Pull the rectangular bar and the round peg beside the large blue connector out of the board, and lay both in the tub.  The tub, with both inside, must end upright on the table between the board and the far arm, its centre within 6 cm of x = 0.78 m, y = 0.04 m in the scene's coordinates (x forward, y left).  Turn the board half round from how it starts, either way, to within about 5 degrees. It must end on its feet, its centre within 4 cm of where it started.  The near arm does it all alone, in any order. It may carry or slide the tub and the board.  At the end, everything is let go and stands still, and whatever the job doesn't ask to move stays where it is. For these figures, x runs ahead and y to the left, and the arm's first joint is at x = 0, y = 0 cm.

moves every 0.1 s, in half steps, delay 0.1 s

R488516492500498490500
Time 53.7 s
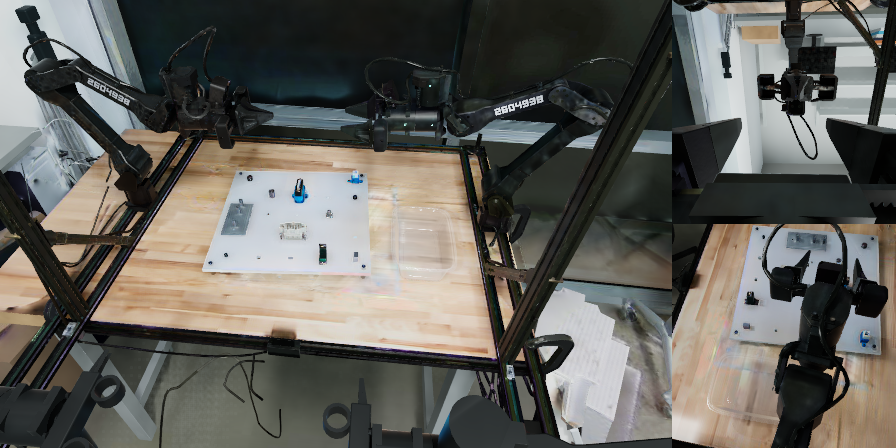C544 R503619461401509512487498401080

R475534482498498478500
R465550472498498468494
R461556470498498463494
R473540478498498476500
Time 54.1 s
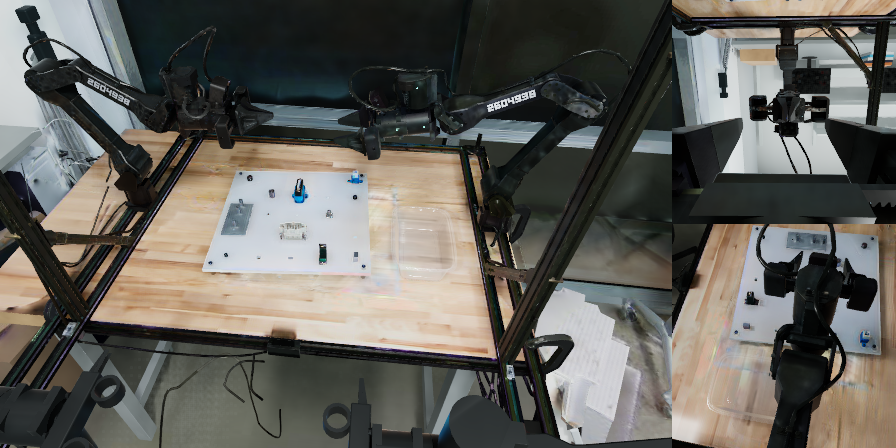C544 R498626456404524510489499401076

R474540480498498476500
R466550473498498468500
R474538477499498473500
R473540478497498474492
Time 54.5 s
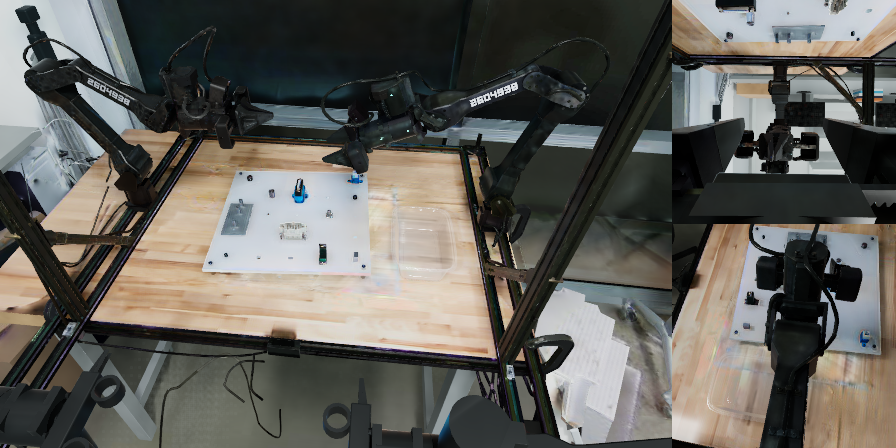C544 R492636451411545508491501400074

R466550473498498468492
R474542477498498476495
R474540480498498476500
R467548475498498468500
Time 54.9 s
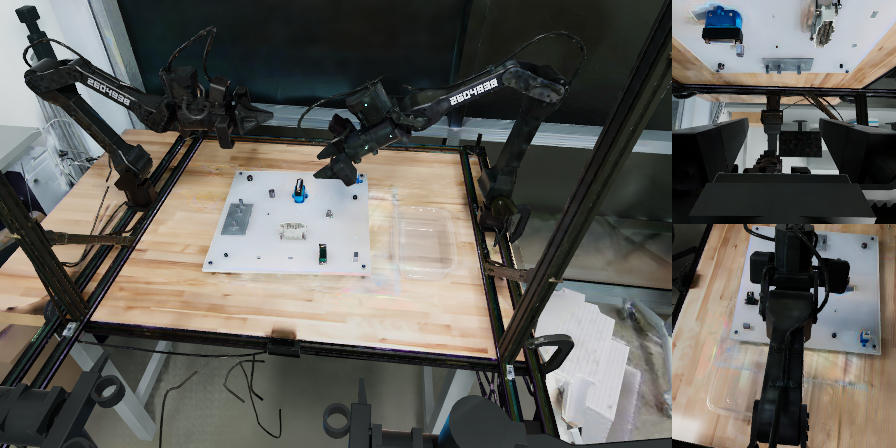C544 R487644447420559507493501400067

R474540477497498474500
R475540479497498474493
R467550475498496468493
R475540479498498476500
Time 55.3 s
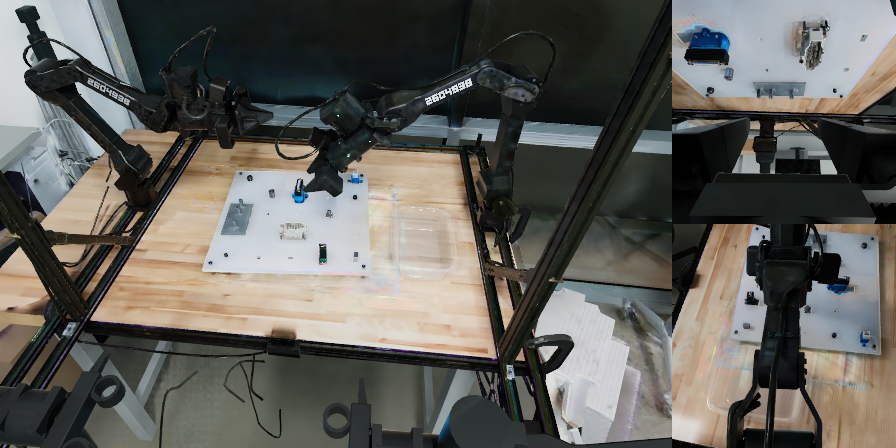C544 R481653442434575504495501400060

R478542479498498476500
R473552478498498468500
R478542482500498474500
R485538484498498478500
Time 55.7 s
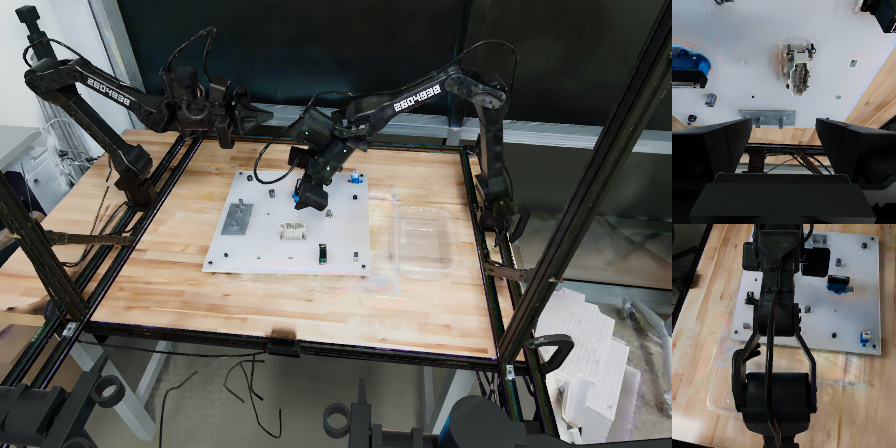C544 R477662438449586503497501400060

R487538487498498478500
R488540489498498478500
R490532490499498483500
R493520495500500490500
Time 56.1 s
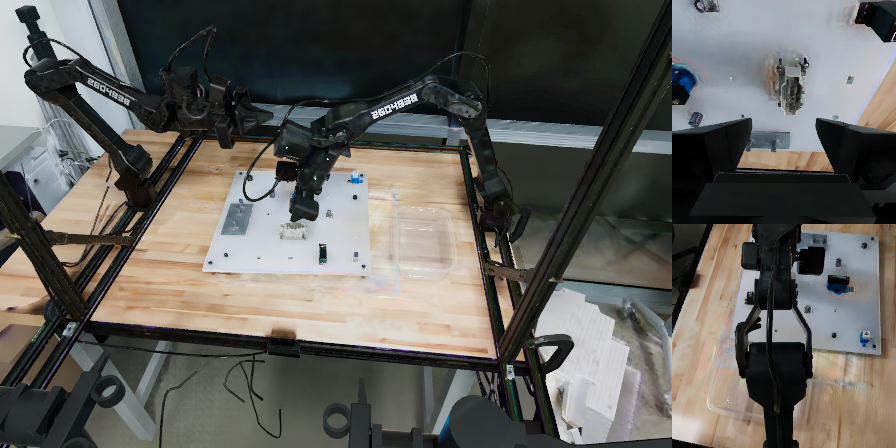C544 R474668436460592501498501400060

R498518497499500493500
R496516498499500493500
R496518498498500491500
R498516497499500493500
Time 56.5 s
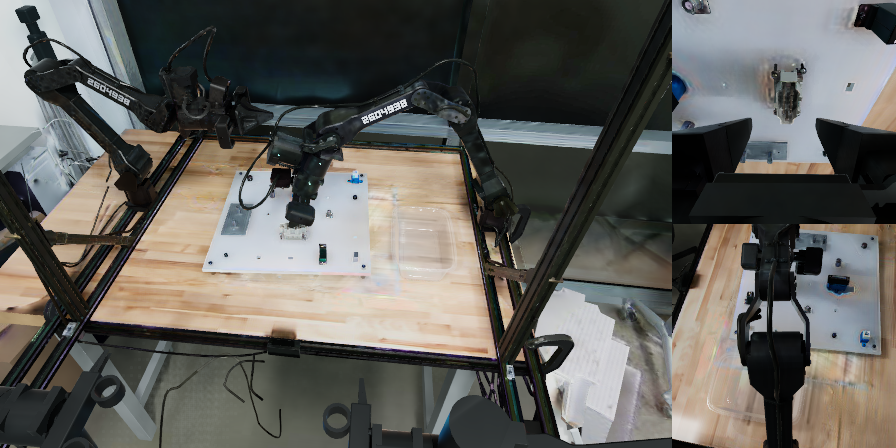C544 R474671435464593501499501400060

R499514498499500493500
R499514498499500493500
R498514497499500493500
R498512497
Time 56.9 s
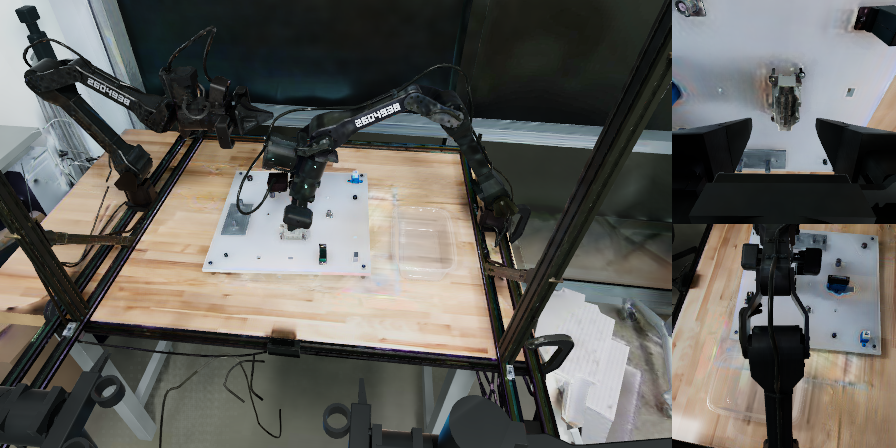C544 R473674435469595500499500400060

R500506500
hold
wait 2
R500514500
R498526501
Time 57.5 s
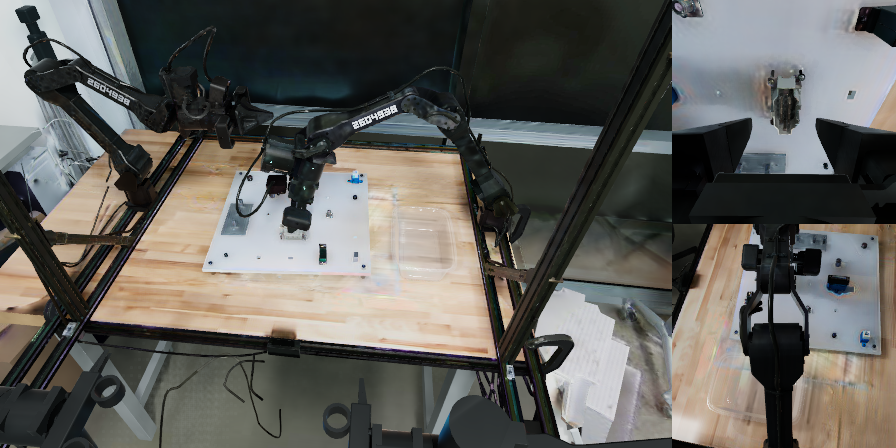C544 R473675435470595500499500400060

R500528503
R498518501
R498514501
R500514500
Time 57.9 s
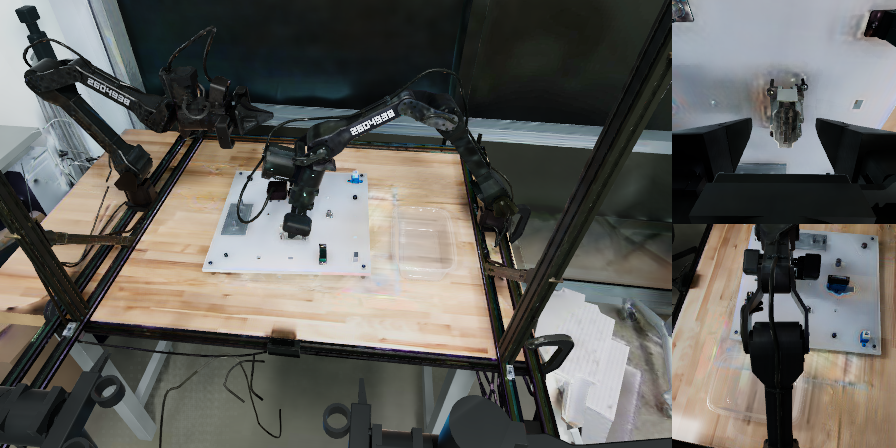C544 R473679435470595500499500400060

R500514500
R501514502
R500512500
R502512499
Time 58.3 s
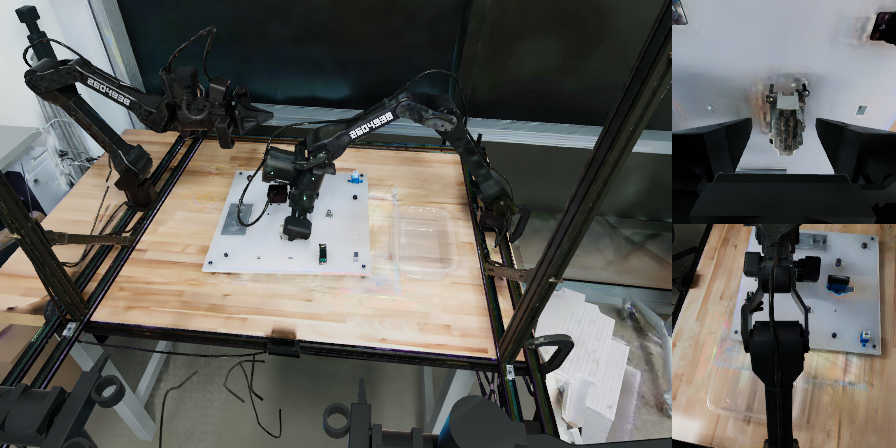C544 R473682435470595500498500400060

R502508499502500499460
R500504500500500500460
R498500501500500500460
R500500503500500500469
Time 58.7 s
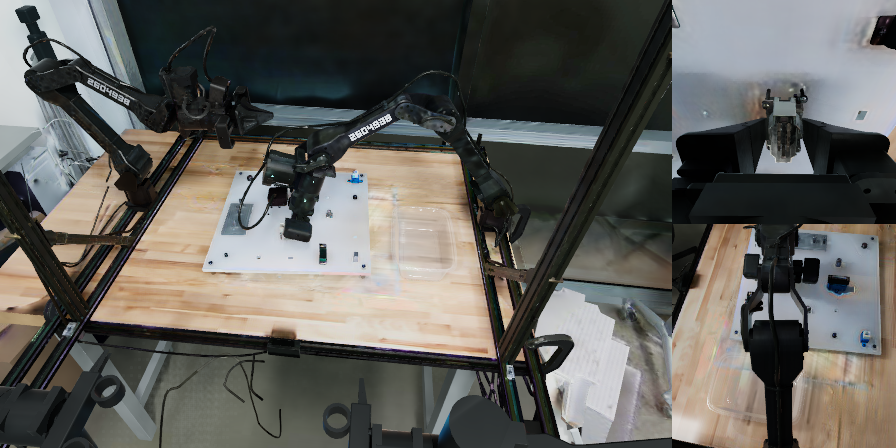C544 R473683434470595500499500400031

R500500503500500500469
R501502502500500500469
hold
hold
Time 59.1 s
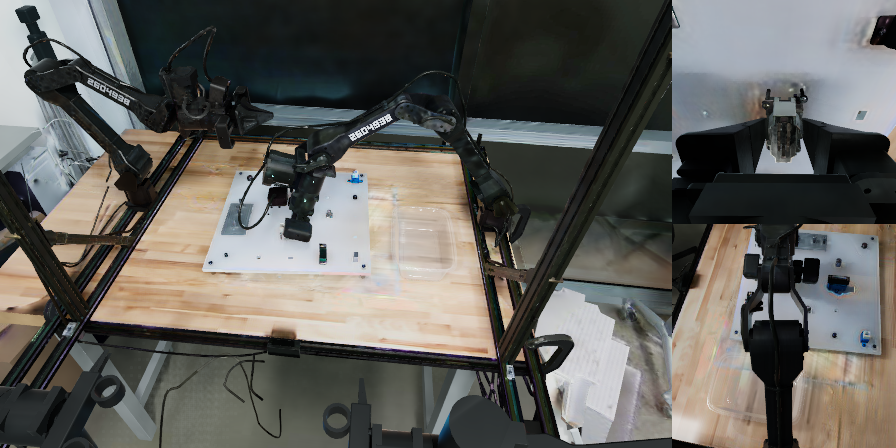C544 R473683434470595500499500400031

hold
hold
R514500502
R530500499
R523500497
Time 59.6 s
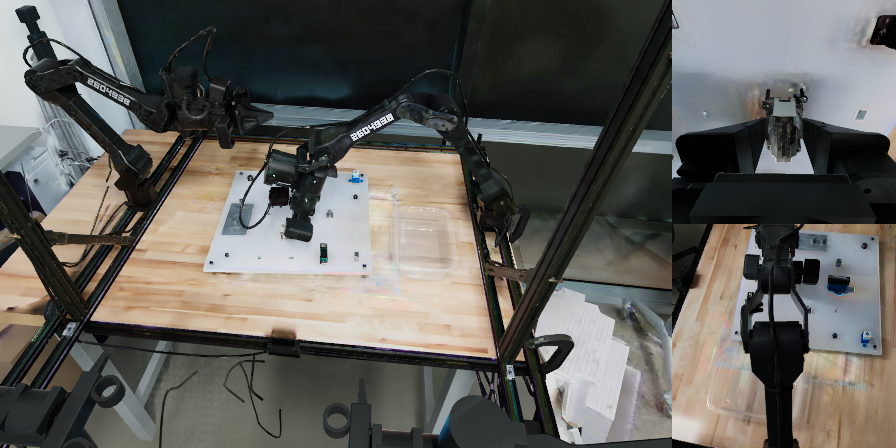C544 R475683435469595500499499400031

R523500497
R525498496
R526498497
R513496497
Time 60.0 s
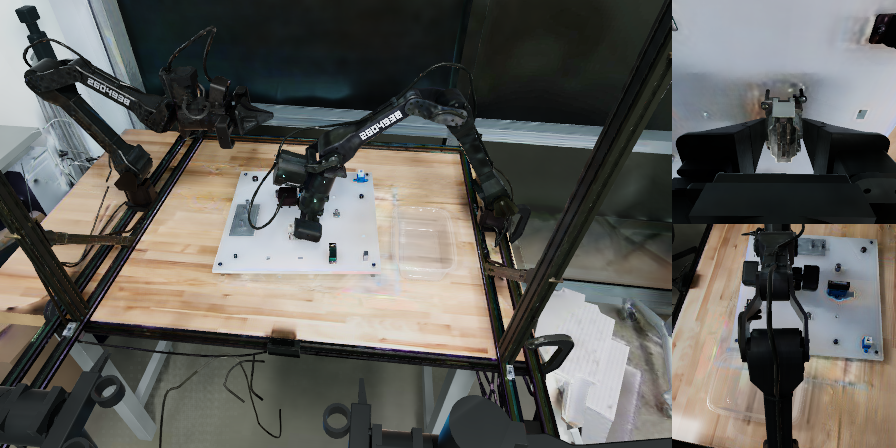C544 R480683434469595500499500400031

R512498498
R512498498
R513498497
R513498497
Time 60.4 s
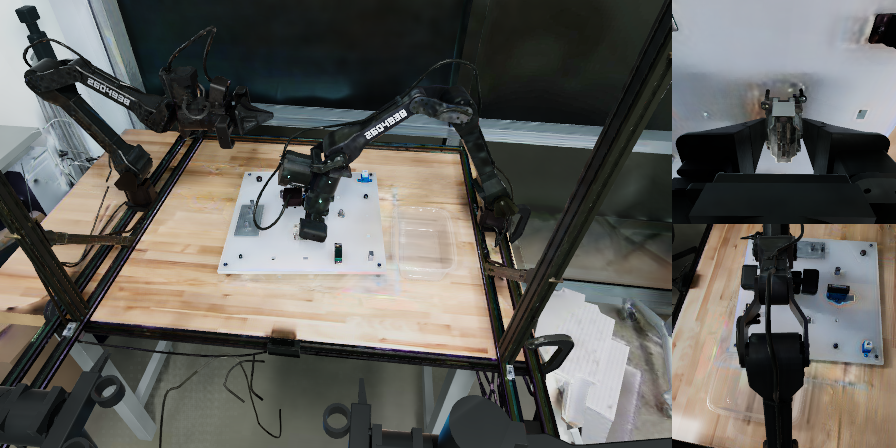C544 R482683434470595500499500400031

R513496497
R513496497
R509496498
R502496499500500500525
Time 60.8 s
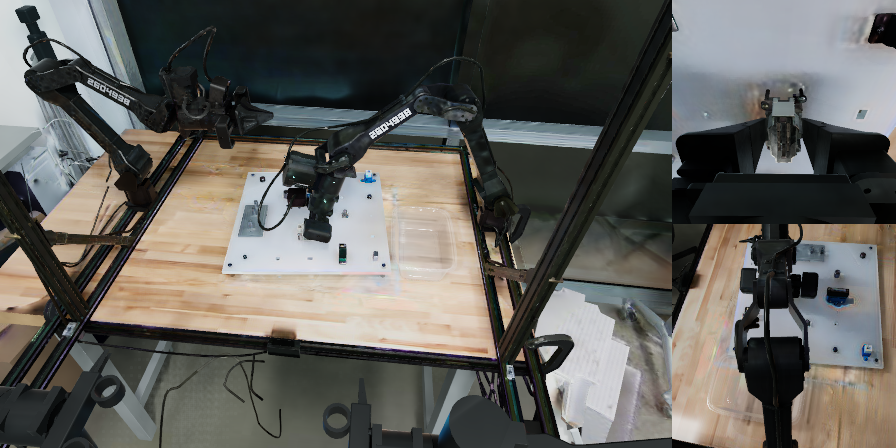C544 R484683434470595500499500400031

R499496498500500500525
R500498500500500500522
hold
R500498497
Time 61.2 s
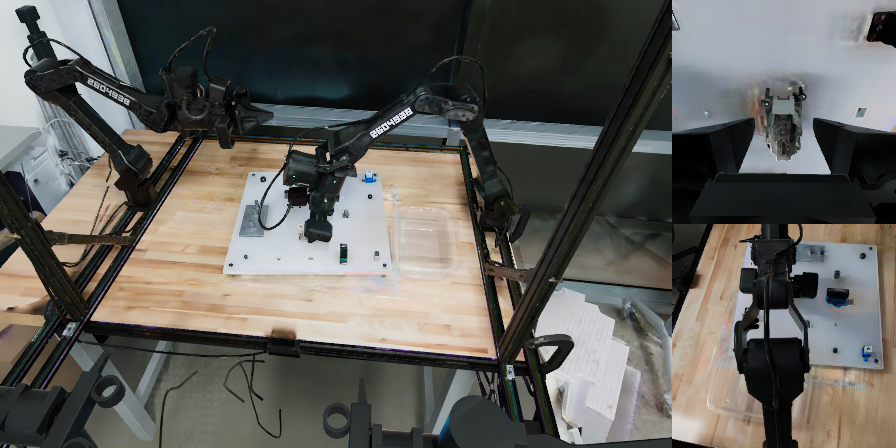C544 R484683434470595500499500400055

hold
R500498497
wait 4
R499472498
R500442500
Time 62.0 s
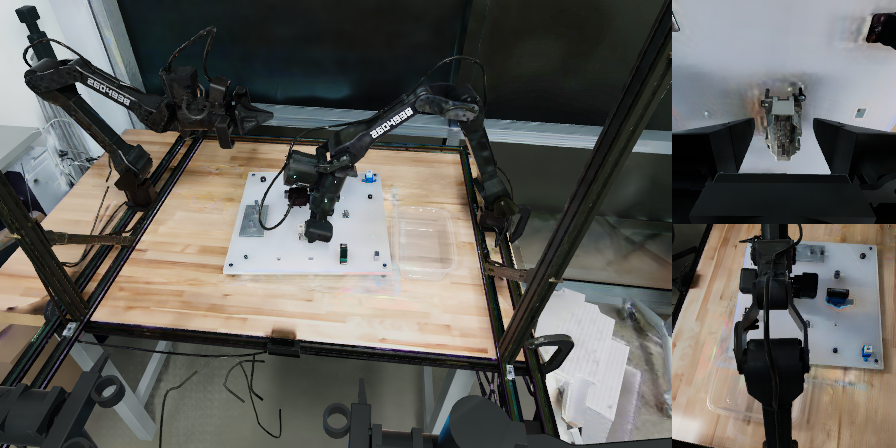C544 R484681434470595500499500400055

R498430520
R500440538501496502500
R499466560500494503494
R498486568500492503494
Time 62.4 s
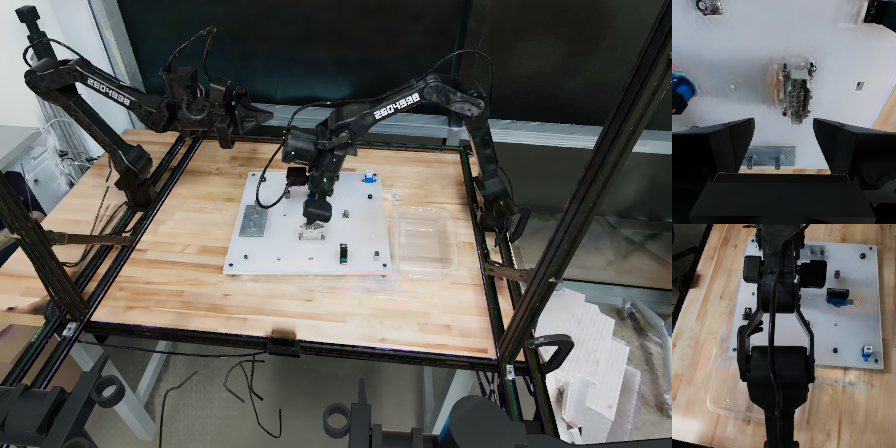C544 R484669440469595500501500400053

R497498567500494503500
R494498566500494503500
R494498569500494503500
R493498565500494503500
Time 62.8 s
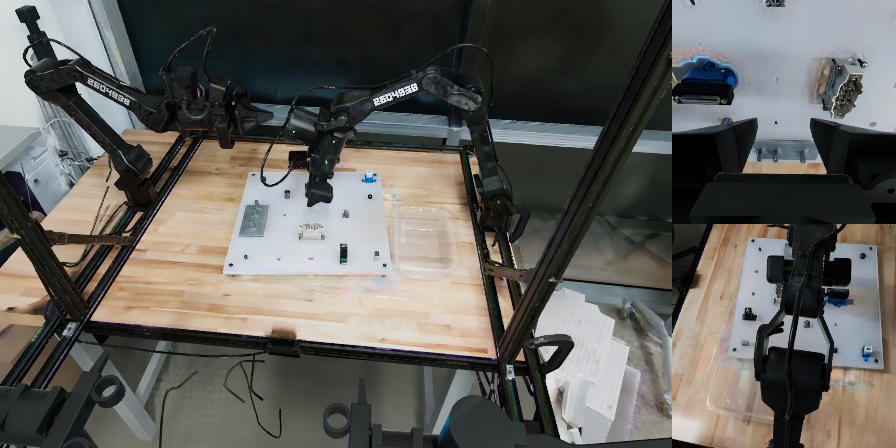C544 R483669454467594498504499400050

R483502562500494503493
R474504564498492504493
R477504554500494503500
R467508536
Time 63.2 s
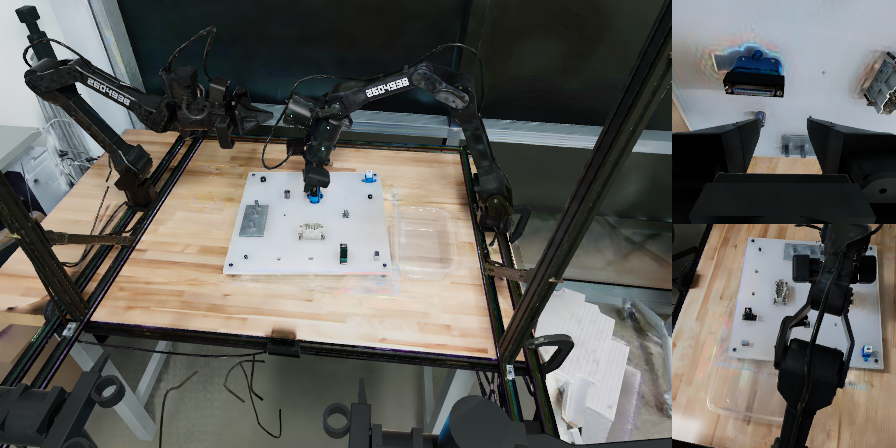C544 R479670467465593495509499400043

R458512518498496501500
R458512515
R468510515
R473508508501498502500
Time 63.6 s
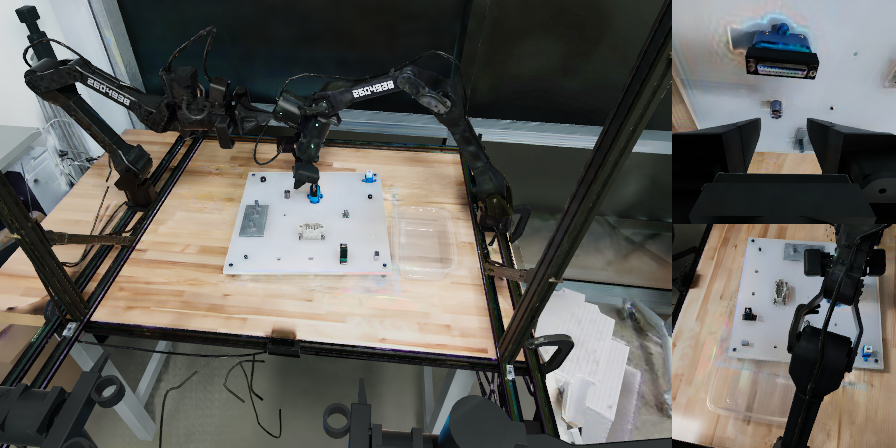C544 R471672471464593495510498400043

R478506505
R481504502
R485504504
R488504502
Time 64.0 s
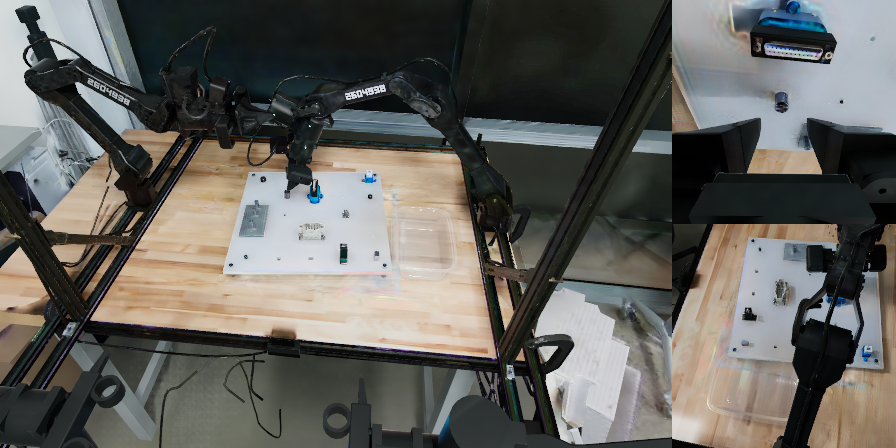C544 R468673471464593495510498401043

R488504502
R488504502
R487504500
R492502499
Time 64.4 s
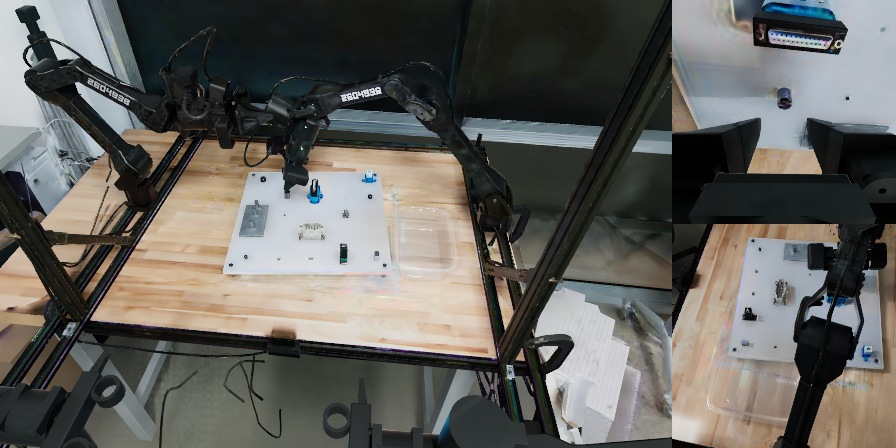C544 R465674472464593495510498401043

hold
hold
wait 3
R500514500
R500526500
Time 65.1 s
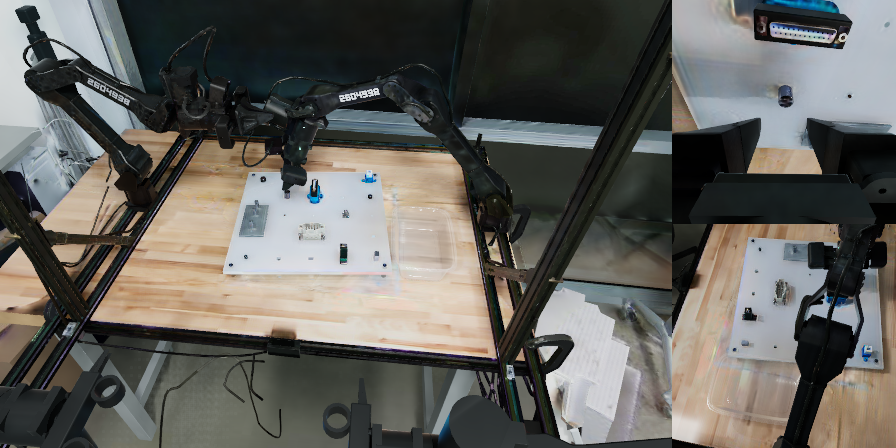C544 R465675472464593495511498401043

R500528497
R499520498
R500516500
R500514500
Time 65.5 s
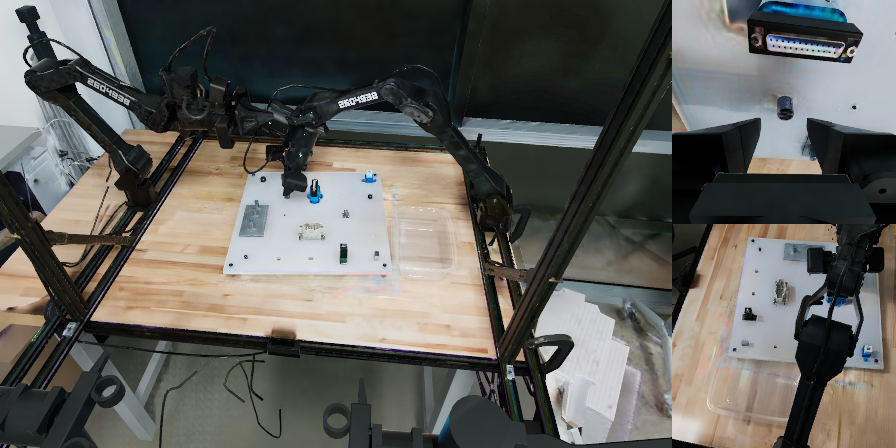C544 R465680472464593495511498401043

R500514500
R499512498
R500514500
R502514499
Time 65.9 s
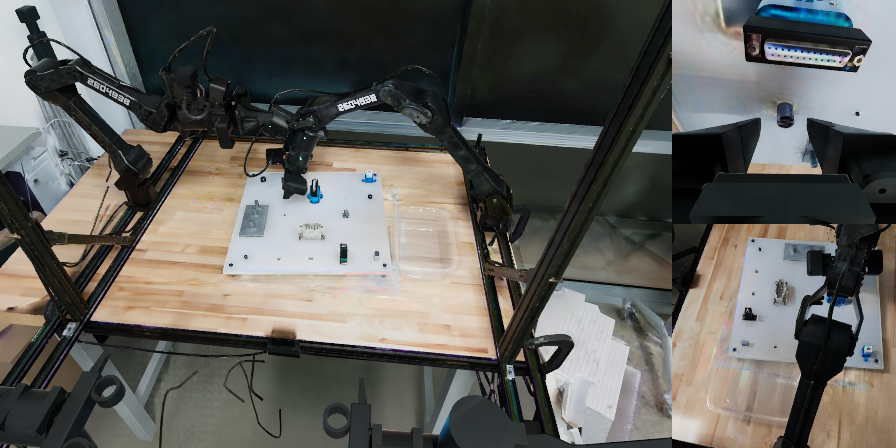C544 R465682472464593495511498401043

R500508500
R500504500500498500460
R500500500500498500460
R502500499500500500470
